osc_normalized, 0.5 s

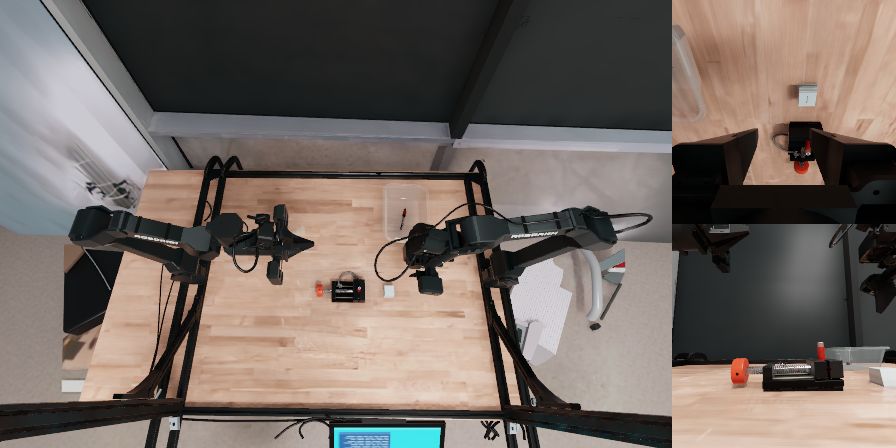R 269 8 134, 39 0 -92, -1 100 0, 48. Camera 473 324 1046, 1 -44 -90, -100 -2 0

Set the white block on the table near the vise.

done
